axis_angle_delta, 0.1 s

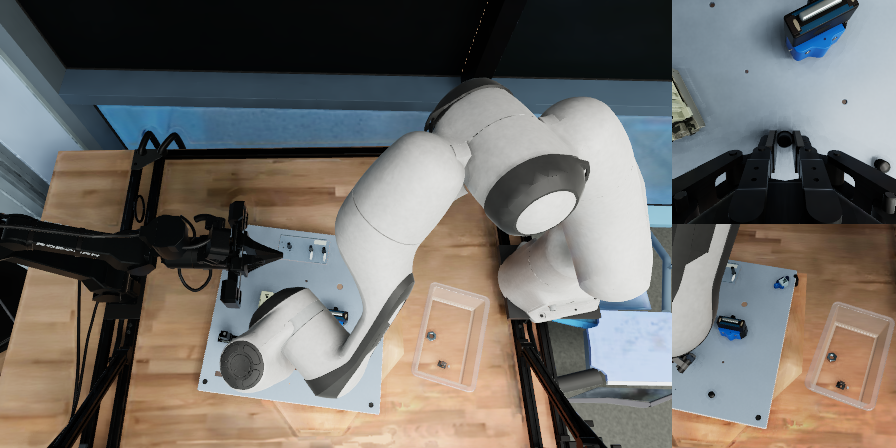R 527 155 57, -15 -21 -97, -82 58 1, 15. Camera 450 305 1070, -1 -40 -92, -100 0 1

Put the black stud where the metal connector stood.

position: 0.1 0.0 0.0; rotation: -0.56 -0.57 0.60 0.7; gripper: 3.0
